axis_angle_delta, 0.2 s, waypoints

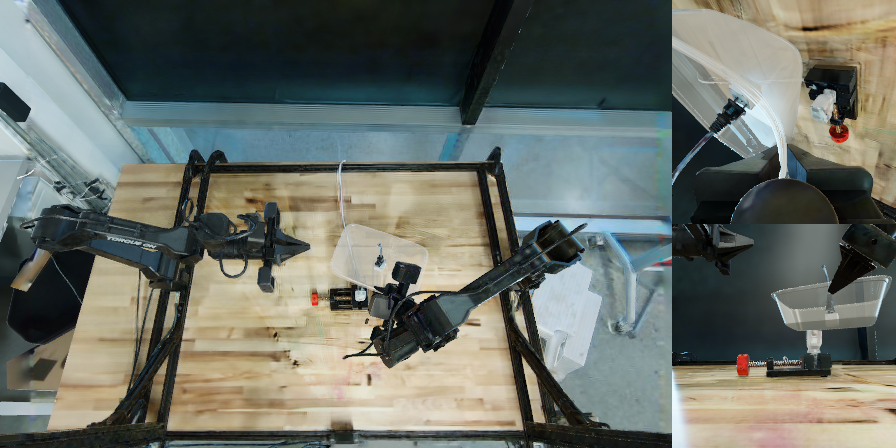R 380 66 150, 47 -60 -65, 29 80 -53, 5. Camera 468 305 1019, 1 -43 -90, -100 -1 -1

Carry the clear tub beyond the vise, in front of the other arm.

position: 3.8 4.5 1.3; rotation: 0.01 0.03 1.00 11.5; gripper: 0.0
